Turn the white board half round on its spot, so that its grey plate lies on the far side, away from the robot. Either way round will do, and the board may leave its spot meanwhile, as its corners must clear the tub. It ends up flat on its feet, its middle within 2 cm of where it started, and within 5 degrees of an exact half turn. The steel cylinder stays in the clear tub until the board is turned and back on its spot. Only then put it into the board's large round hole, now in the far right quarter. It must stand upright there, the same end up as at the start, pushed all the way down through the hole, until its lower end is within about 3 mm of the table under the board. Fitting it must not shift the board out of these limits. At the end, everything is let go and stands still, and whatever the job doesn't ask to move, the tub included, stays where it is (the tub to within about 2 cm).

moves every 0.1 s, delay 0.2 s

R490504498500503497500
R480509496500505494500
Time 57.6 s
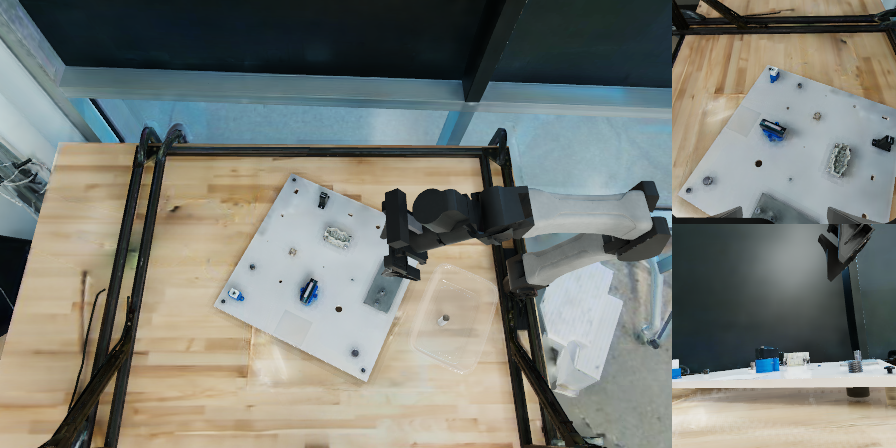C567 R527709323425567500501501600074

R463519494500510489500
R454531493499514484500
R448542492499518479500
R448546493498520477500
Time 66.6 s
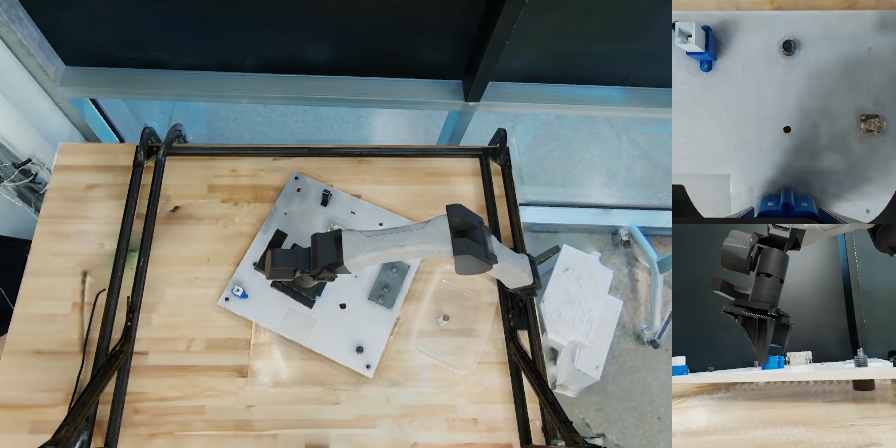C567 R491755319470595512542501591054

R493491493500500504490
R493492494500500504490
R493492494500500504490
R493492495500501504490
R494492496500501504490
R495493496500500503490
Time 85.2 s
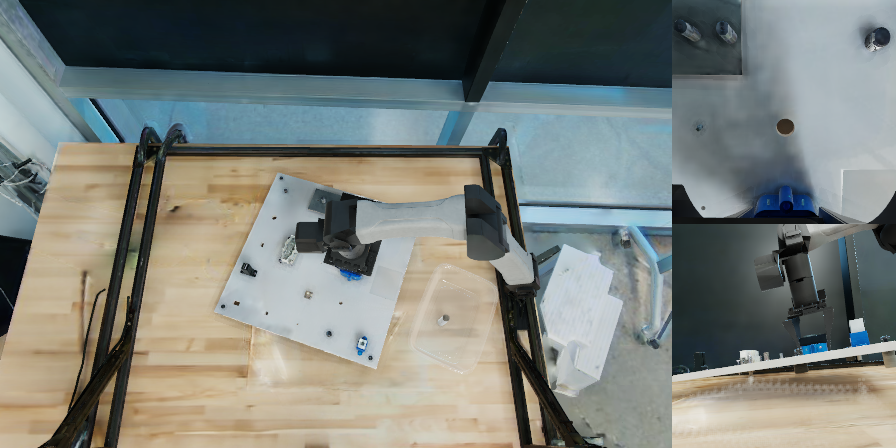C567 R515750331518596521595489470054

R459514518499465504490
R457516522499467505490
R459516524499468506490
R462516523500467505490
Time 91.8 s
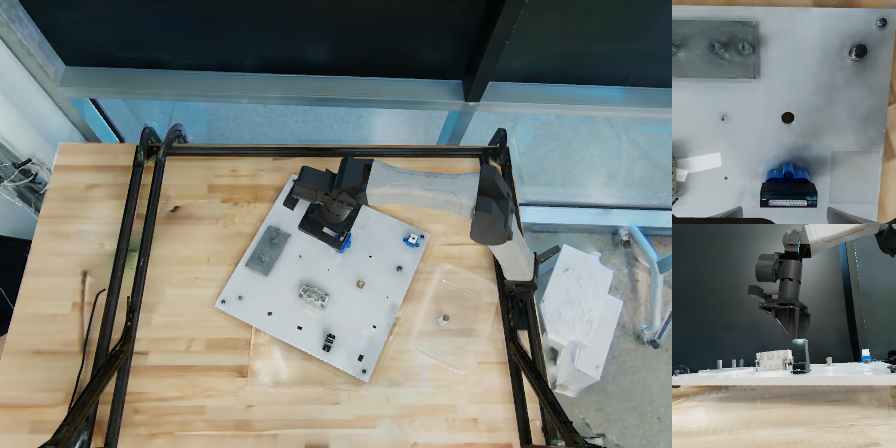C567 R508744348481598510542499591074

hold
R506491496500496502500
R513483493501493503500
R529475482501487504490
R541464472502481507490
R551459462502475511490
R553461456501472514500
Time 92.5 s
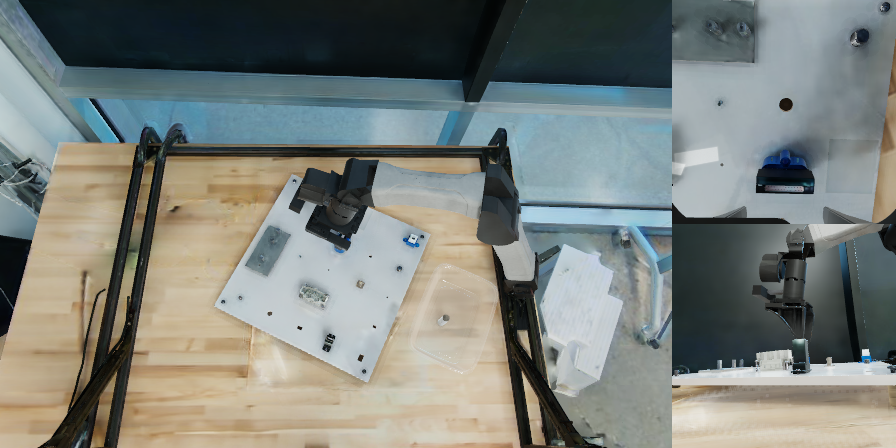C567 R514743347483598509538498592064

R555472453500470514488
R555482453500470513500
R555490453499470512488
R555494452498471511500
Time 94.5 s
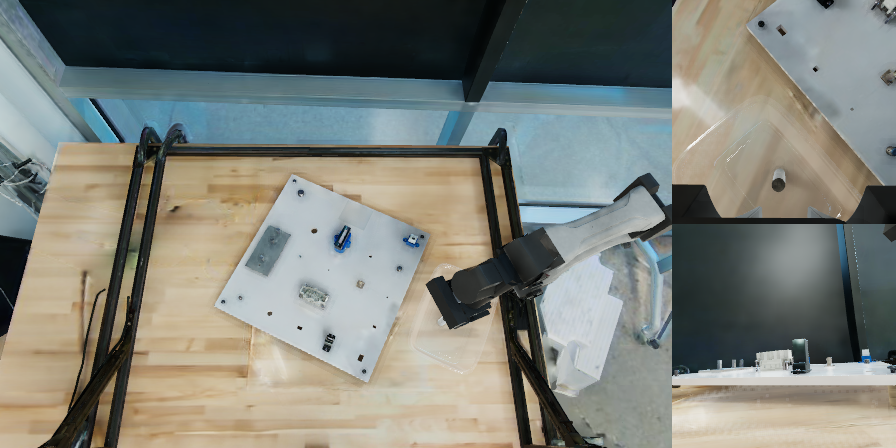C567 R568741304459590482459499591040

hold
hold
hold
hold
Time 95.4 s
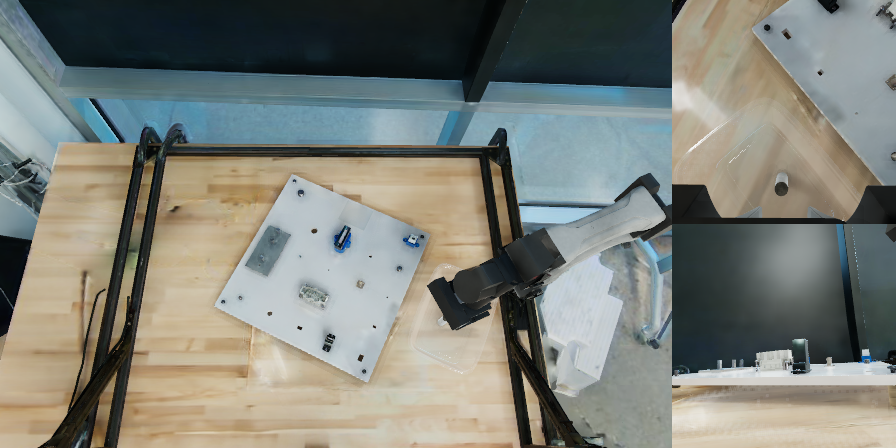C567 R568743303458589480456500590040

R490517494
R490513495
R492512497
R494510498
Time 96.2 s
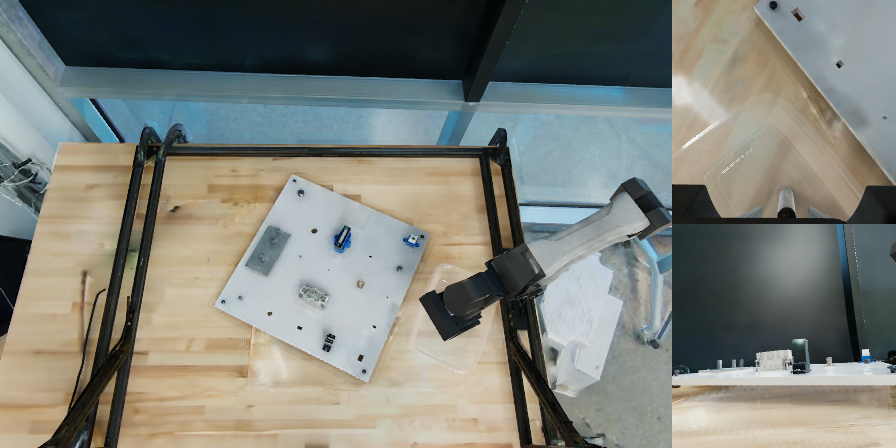C567 R567754301459589479454500589040

R497505500
R497503500
R498502500
R499502500
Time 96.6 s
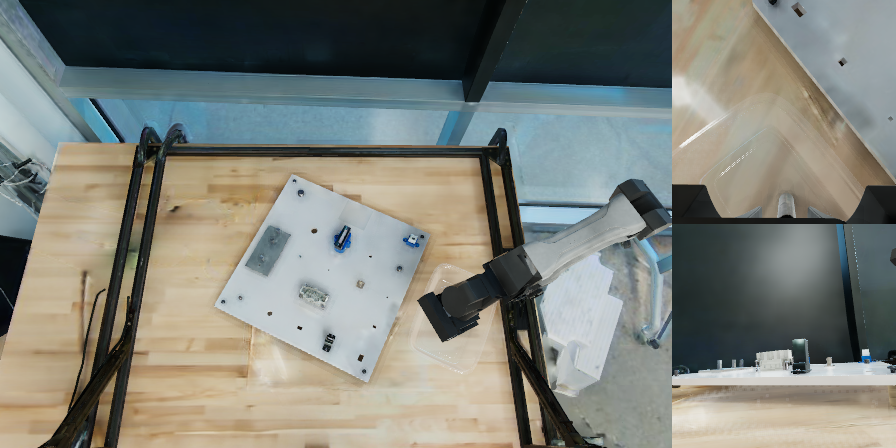C567 R566756301459589479454500589040

R500502501
R500502501
R500502501
hold
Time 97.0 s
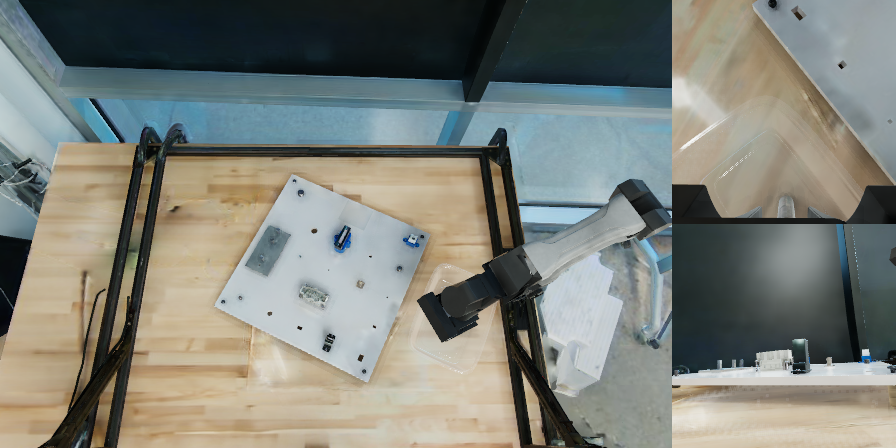C567 R566756301459589479454500589040

hold
hold
hold
R500500500500500500460
R500500500500500500460
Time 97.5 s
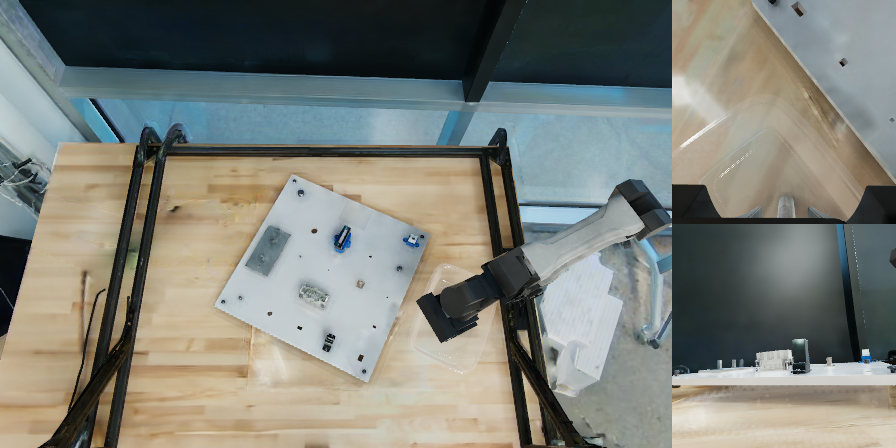C567 R566756301459589479454500589040

R500500500500500500474
R500500500500500500488
R500500500500500500488
R500500500500500500488
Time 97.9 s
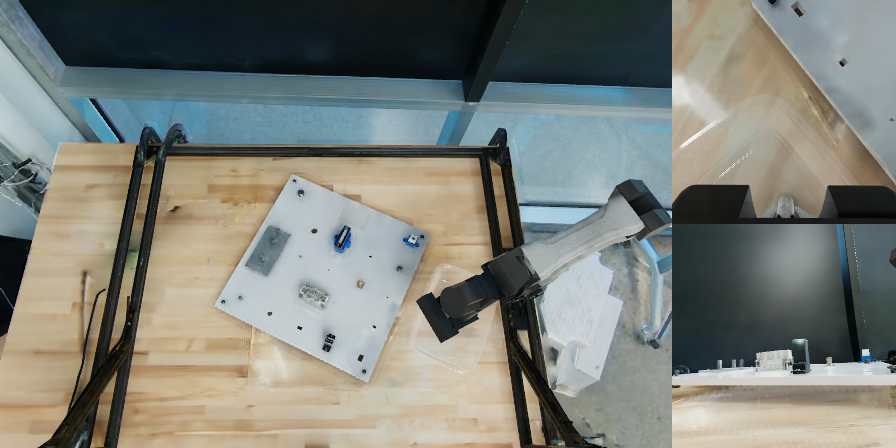C567 R566756301459589479454500589013

R500492500
R500485500
R500467500
R499451499
R499438499
R503434501
R509456504
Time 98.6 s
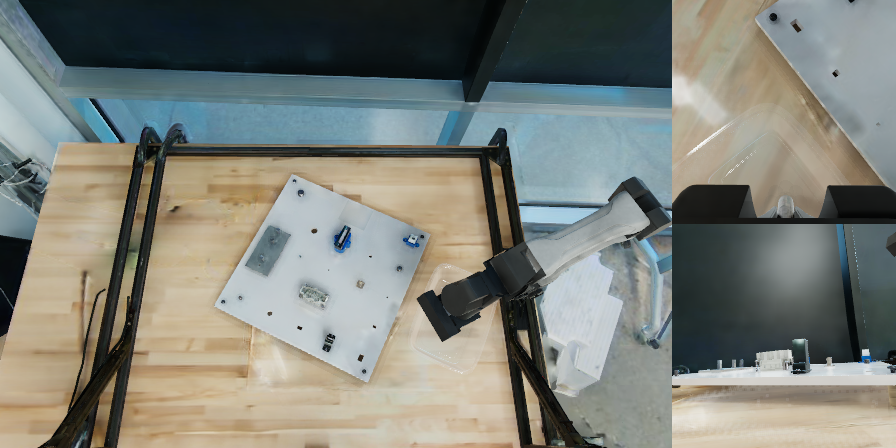C567 R564748300459589479454500589013

R513478506502499496490
R515497507503499495490
R514500506502500495490
R508498504
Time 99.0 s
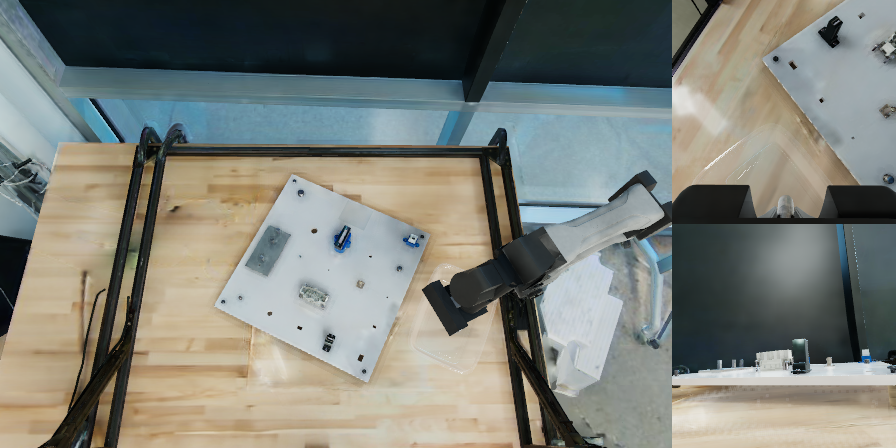C567 R563734299456587478454499589013

R506497502
R504496502
R501496501
R499495500
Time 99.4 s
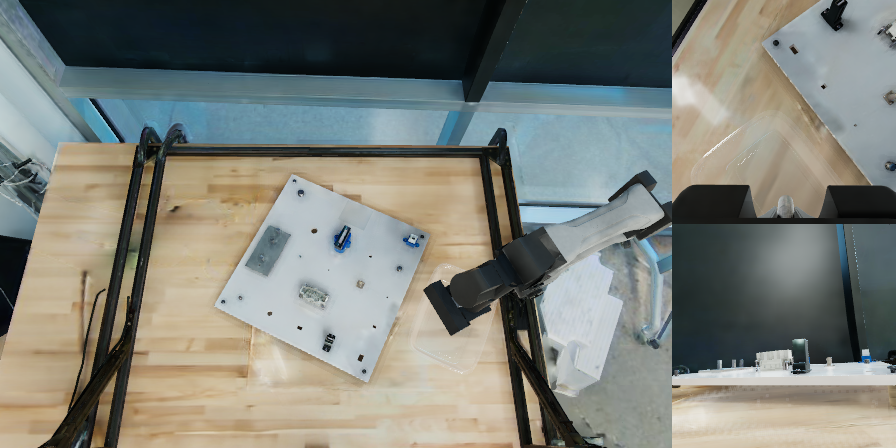C567 R566735301460589480454500589013

R498496499
R498497499
R498498499
R498499499
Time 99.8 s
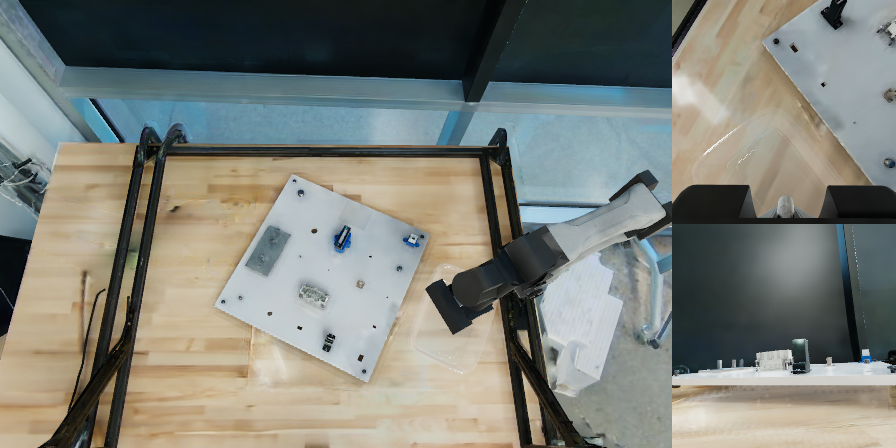C567 R566734301460589480454500589013

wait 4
R490494506500502500490
R482487512501505500490
R465482523501509499490
R456482531501511497490
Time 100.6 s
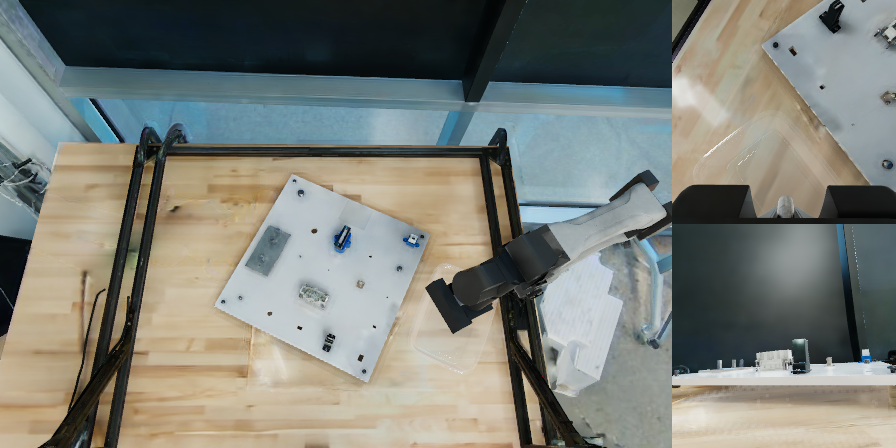C567 R565733302459589480456500590013

R447487540502513495490
R443491543501513495490
R441496544501512494490
R440499544500513494490
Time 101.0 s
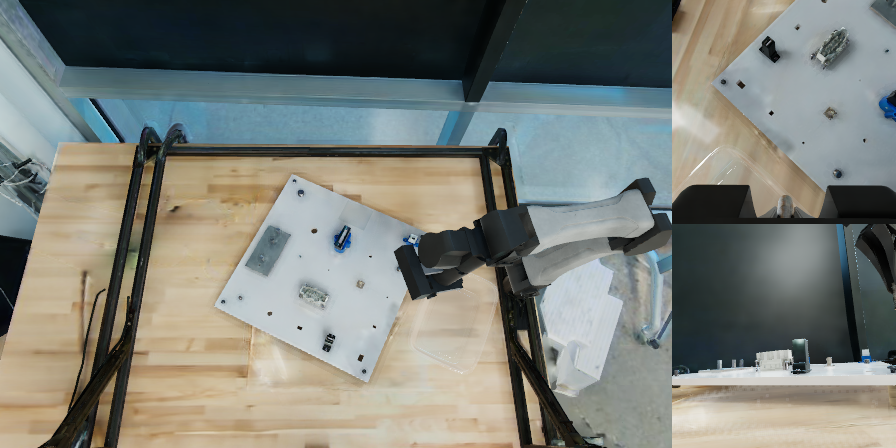C567 R548725313456589488473499596013

R439503543500513494490
R439507543499514495490
R440513544499515494490
R441517545499516494490
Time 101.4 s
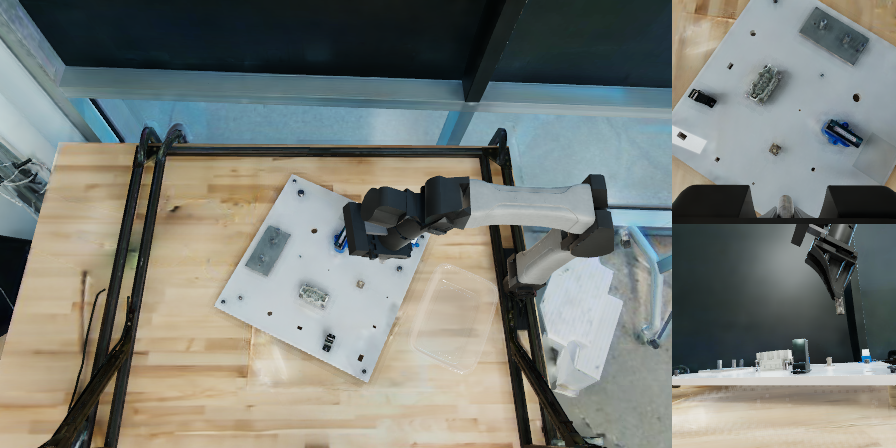C567 R526723329457590497490499599013

R443525544499518493490
R445532543499519492490
R457540536498518492490
R468546530498517492490
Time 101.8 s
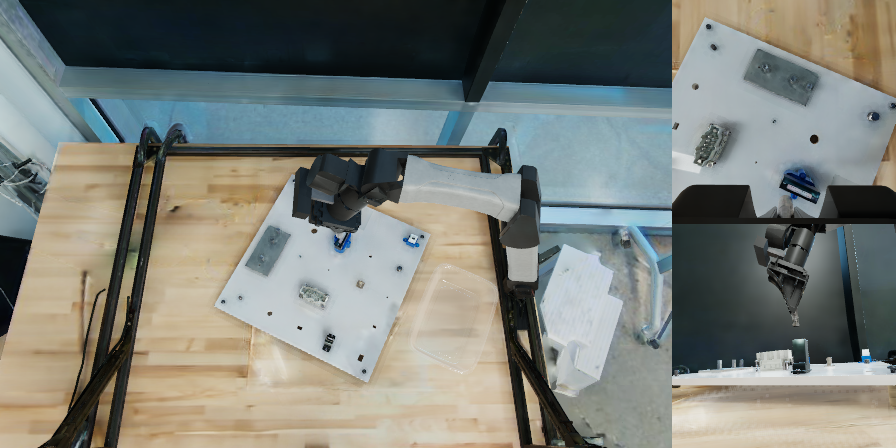C567 R503726345458591503506499600013

R486545518498514491490
R494540511498512492490
R499530505499509494490
R501523504499507496490
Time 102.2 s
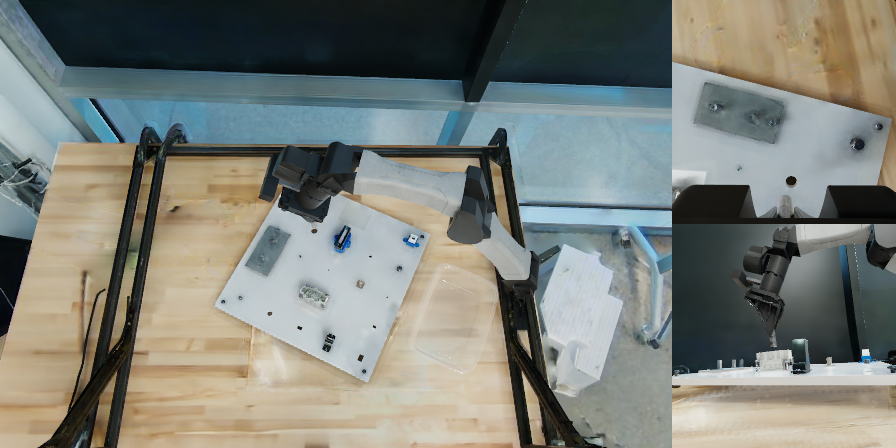C567 R491738355462592508520500598013

R501517503500505498490
R501516503500504498490
R502515503500503497490
R501511502
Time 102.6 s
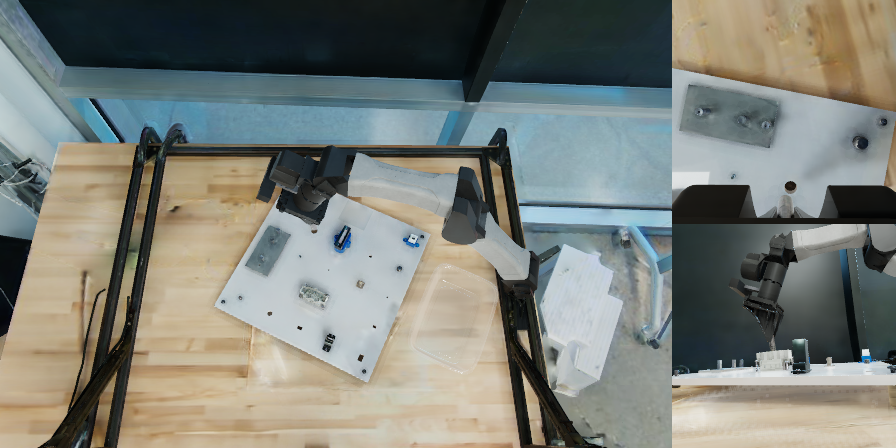C567 R490742355465593509525500597013

R501510502
R501510502
R500510502
R501510501
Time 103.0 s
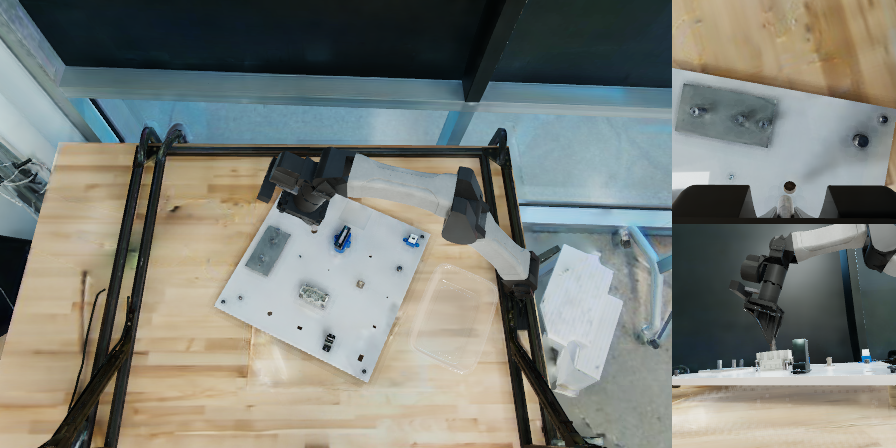C567 R490743356465593510527500596013

R501509501
R501506501
R501503501
hold
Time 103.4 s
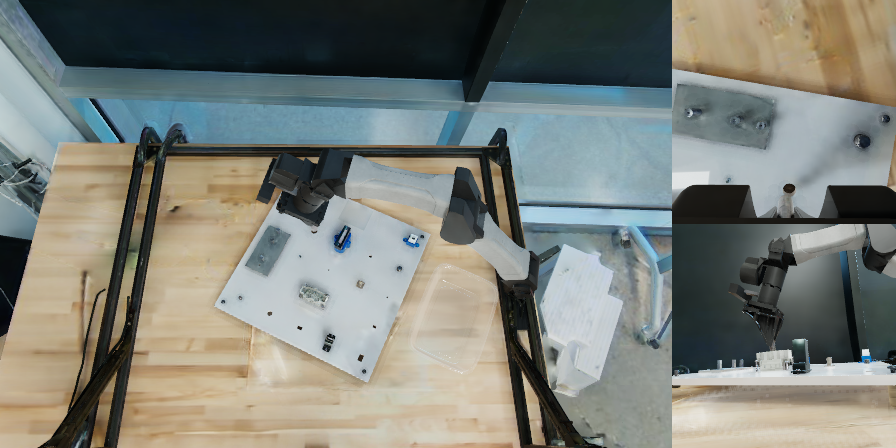C567 R490744356467594510527499596013

hold
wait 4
R500505499
R500509499
R499509499
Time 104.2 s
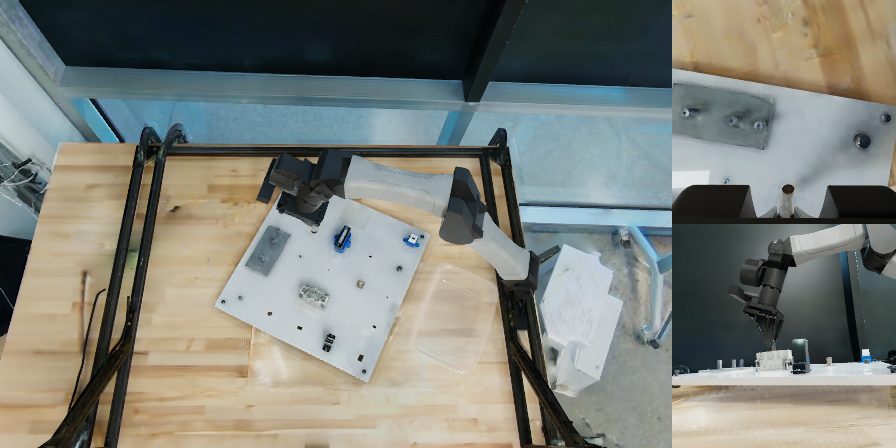C567 R490745356467594510528499596013

R498506500
R495503500500500503490
R495503500
R496502500
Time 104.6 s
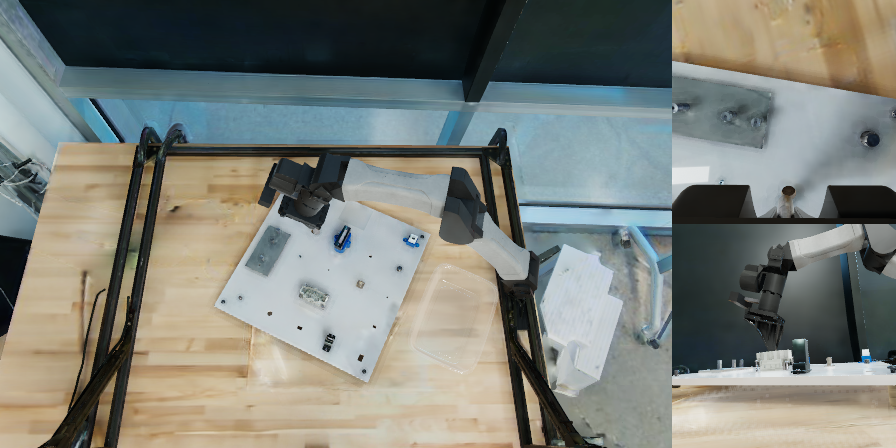C567 R491750356469595510528499596013

R496505500
R496506500
R496506500
R496506500
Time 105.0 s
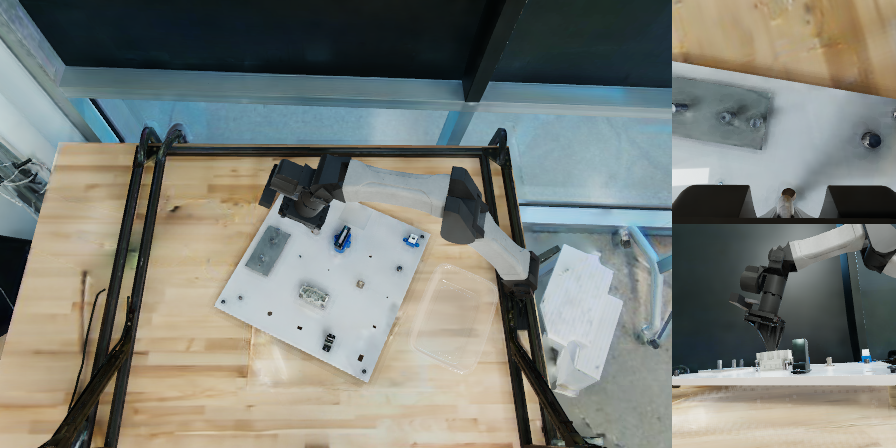C567 R491750356468594510528499596013

R496506500
R496506500
R496506500
R496506500
R496506500
R496506500
R496506500
R496506500
R496506500
R496506500
R496506500
R497506503
R497507505
R497507505
R497507504
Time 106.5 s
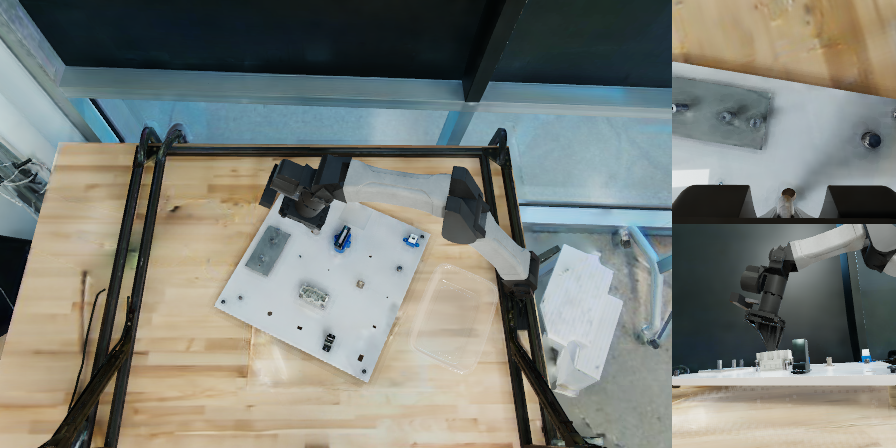C567 R491750356468594510528500596013

R497507504
R497507504
R497507504
R497507504
R497507504
R497507504
R497507504
R497507504
R497507504
R497507504
R497507504
R498507506
R498508508
R498508508
R498508508
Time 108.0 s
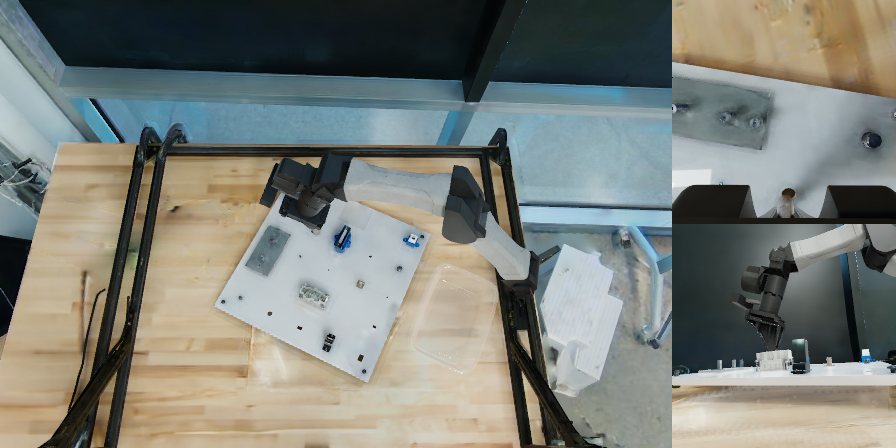C567 R491750356467594509528501596013

R498507507
R499507504
R501507503
R501507503
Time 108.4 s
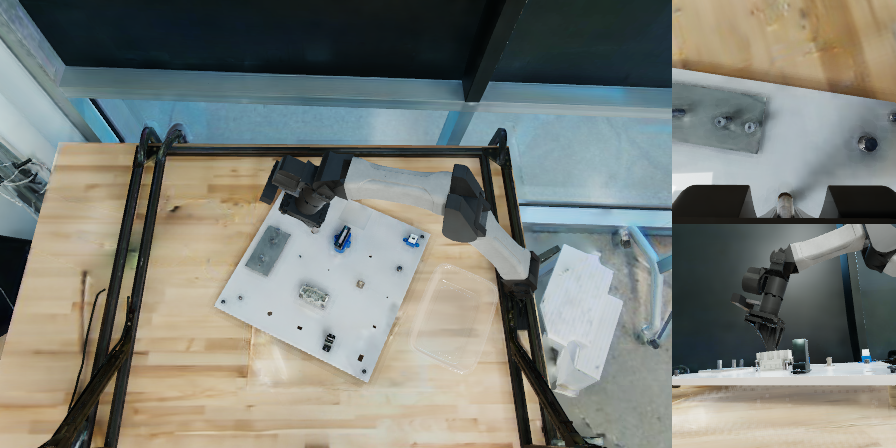C567 R491750357466594509529502596013

R501506503
R501507503
R501506503
R501506503
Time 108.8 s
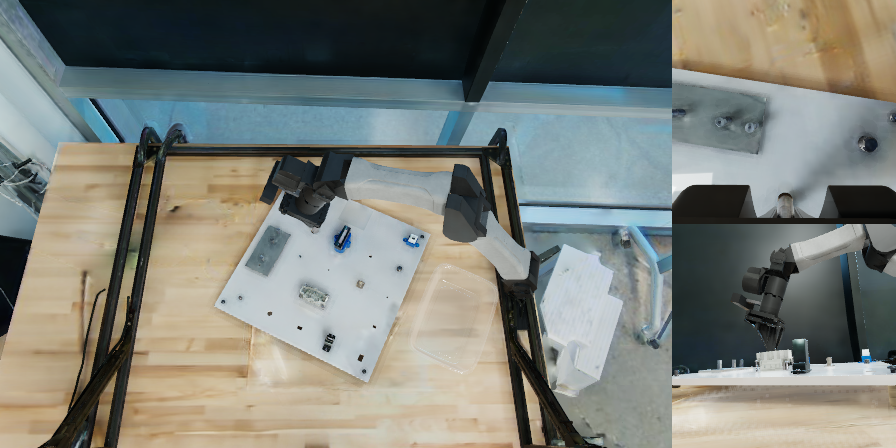C567 R491750357466594509529502596013

R500506503
R501507503
R501506503
R501506503
R499507503
R497507504
R497507504
R497507504
R498507503
R500504503
R500498503
R500498503
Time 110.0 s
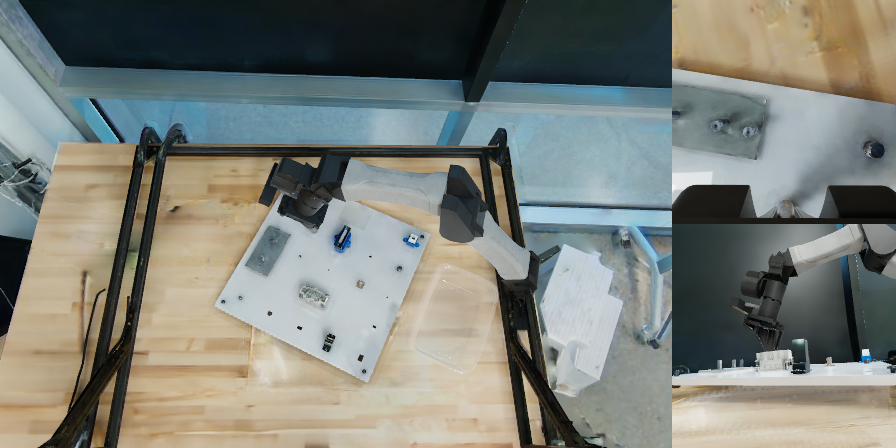C567 R490753357466594508528502596013

R501498503
R500498503
R500498503
R500498503
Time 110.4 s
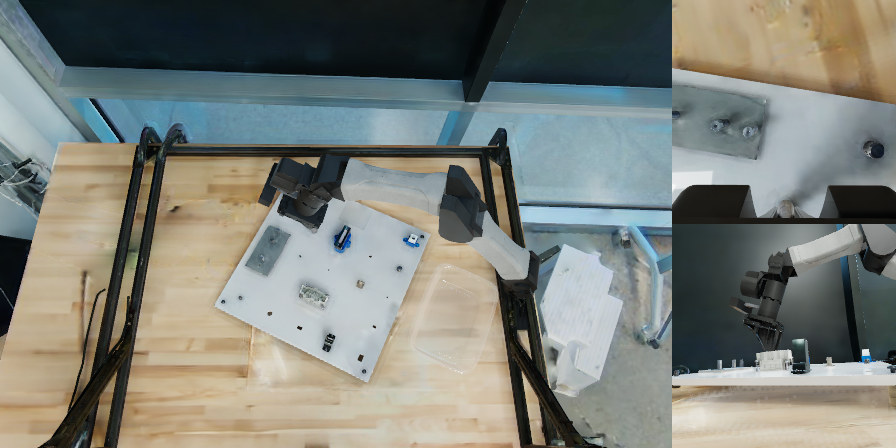C567 R490753357467594508528502596013

R500498503
R501498503
R500498503
R500498503
R499500500
R498502497
R498504497
R498505497
R498506497502500502490
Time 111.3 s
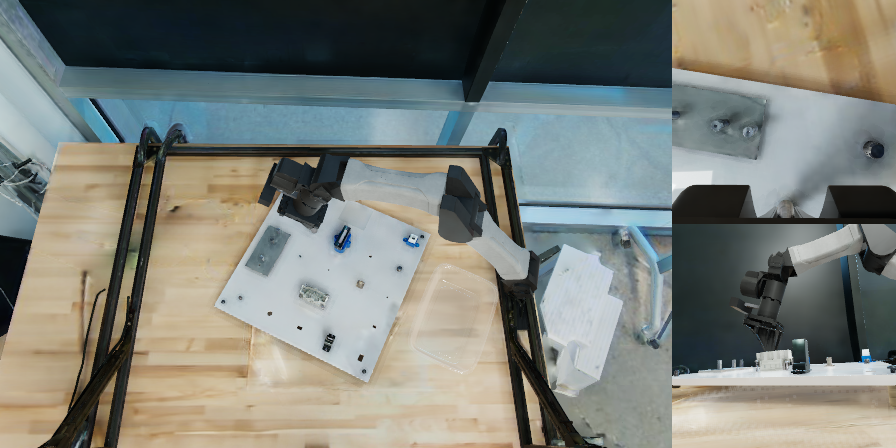C567 R490753357467594508528501596013

R499508497502500504490
R499510497502500505490
R499511497501500506490
R499513497501500506490
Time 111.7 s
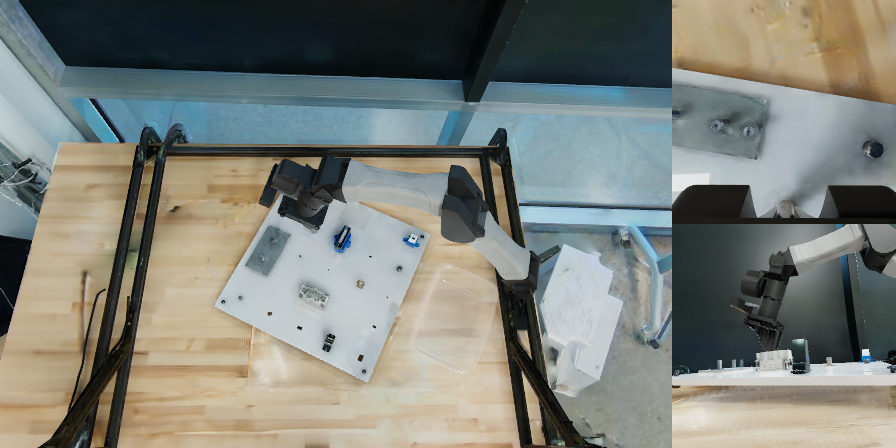C567 R490753357465593510528500596013

R498514497501500506490
R498512497500500506490
R497502497500501507490
R497500497499501506490
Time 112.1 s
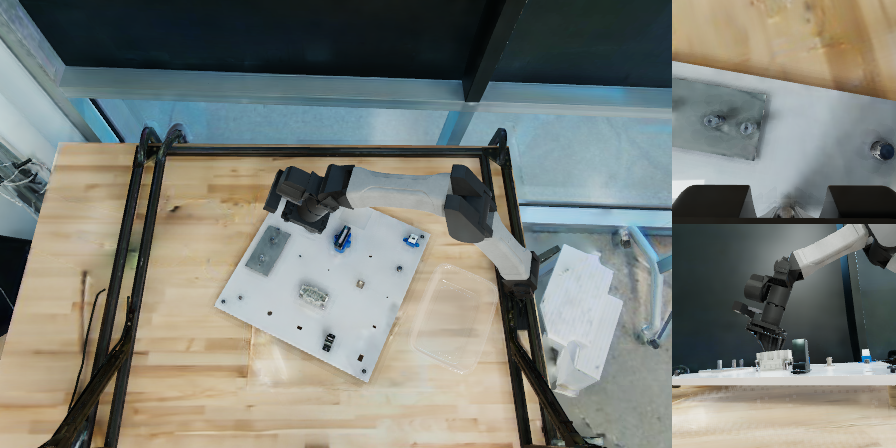C567 R491757357462592512527499596013

R497500497499501505490
R497500497499501504490
R497500497499501503490
R497500497499501503490
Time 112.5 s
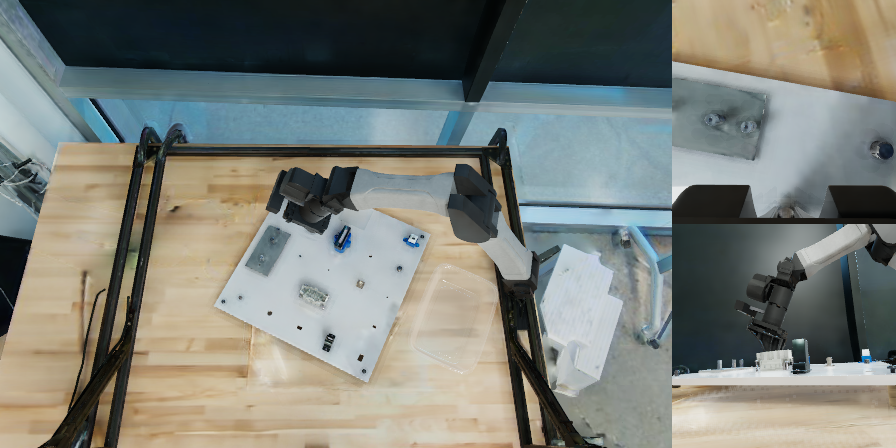C567 R491757357460591513527499596013

R497500497499501503490
R497500497499501503490
R497500497
R497500497
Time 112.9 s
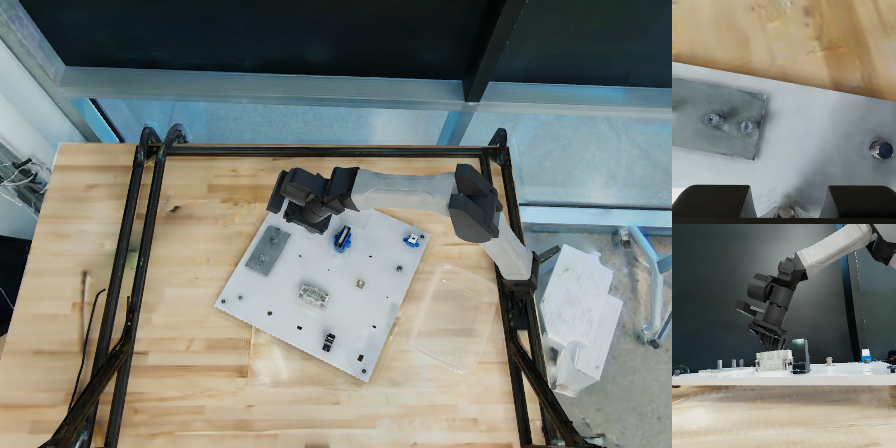C567 R491757357459590513527499596013

R497500497
R497500497
R497500497
R497500497
R497497497498501502521
R497494496498501502521
R497490496498501502531
R499488491496500501511
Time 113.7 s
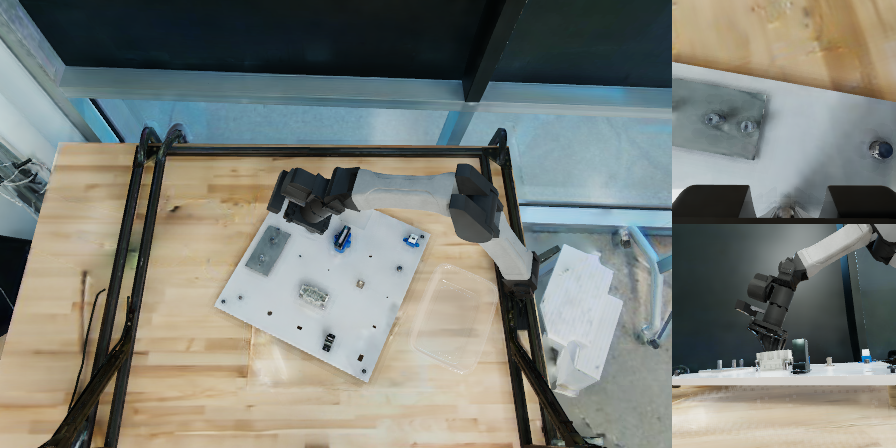C567 R491757358458590514527498596023

R502479486495498500507
R504470483494498501500
R510455480494498501500
R517443478493497501500
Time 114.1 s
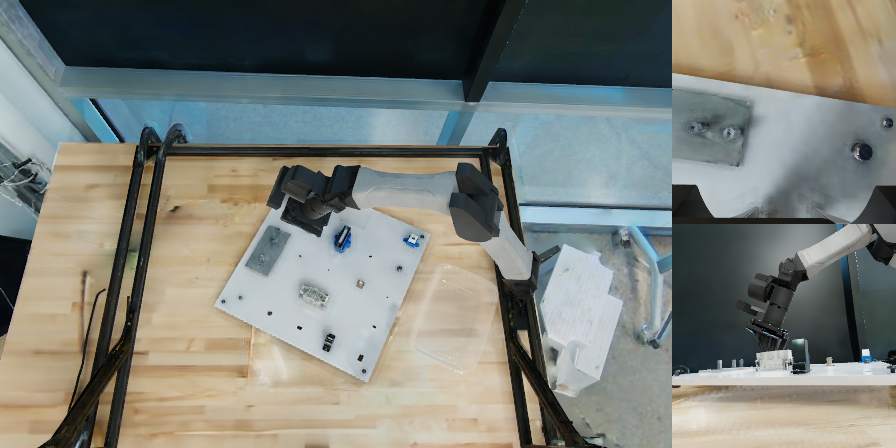C567 R491756361458589518530494595045

R516447478493497501500
R510454480493497503500
R507468480493497502500
R507481480493497500500
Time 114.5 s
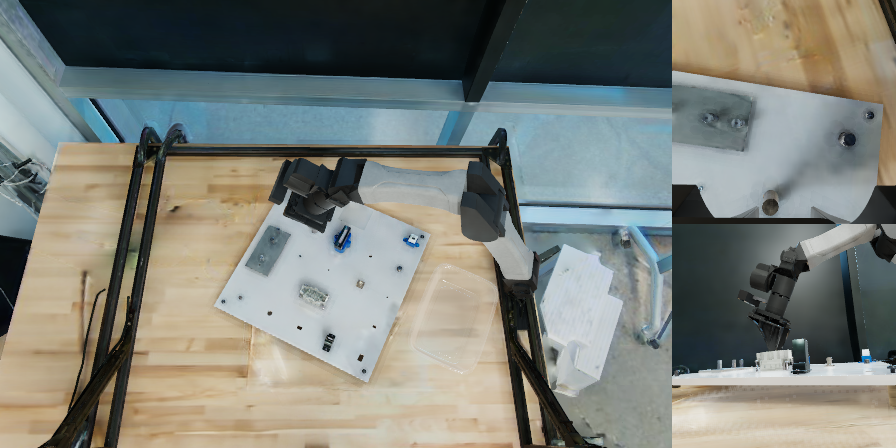C567 R493748360459589519530494595045

R507485480493497499500
R505484481493497500500
R504484483493498501500
R502486486495499502500
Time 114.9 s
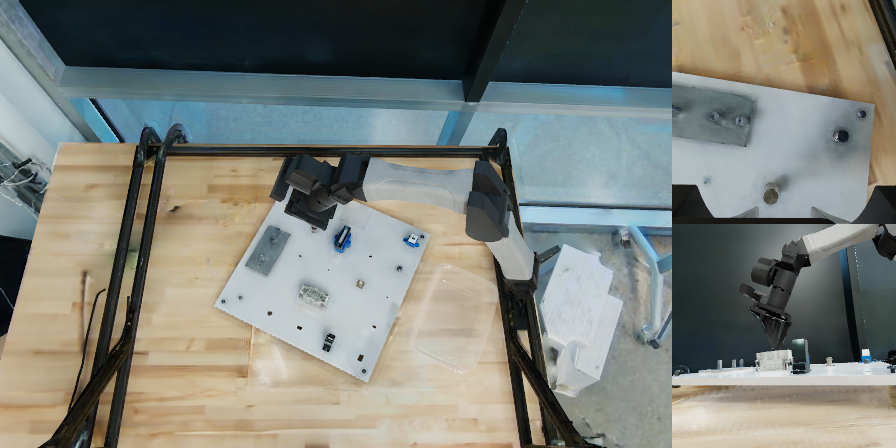C567 R494745360459590518529494595045

R501489489496499502500
R499494493
R498500496
R499504499
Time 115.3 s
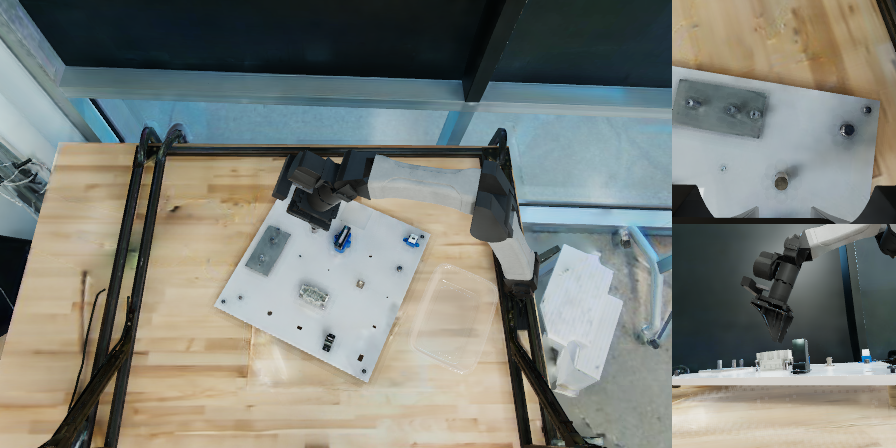C567 R495741357458590514528499596045

R500504501
R500504501
R500504501
R500504501
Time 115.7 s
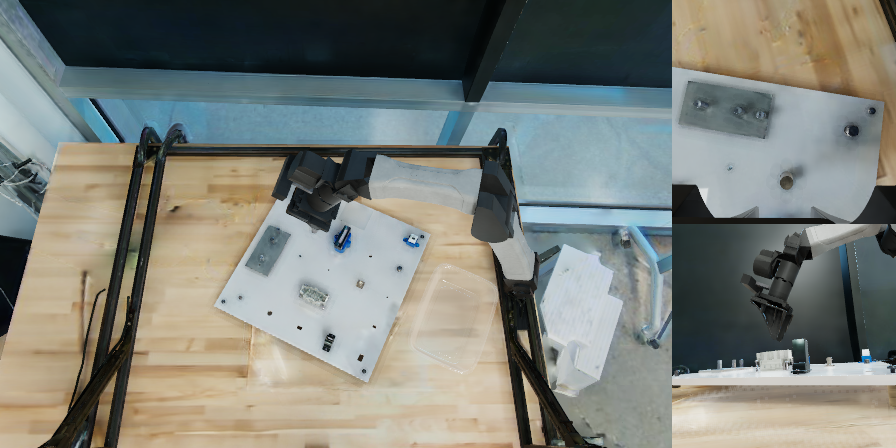C567 R495741356457589512528500596045

R500504501
R500504501
R500503501
R500503501
R500504501
R500503501
R500503500
R500503500
R499503501
R499503501
R499503500
R499503500
R500503500
R500503500
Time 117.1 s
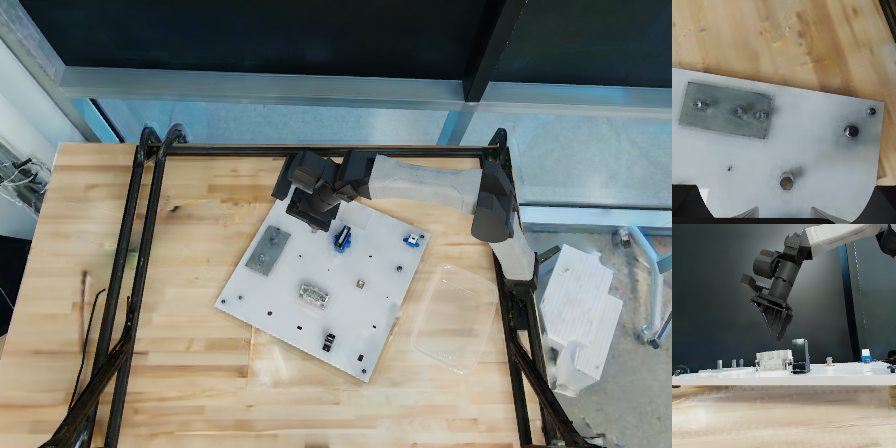C567 R495741356457589512528500596045

done
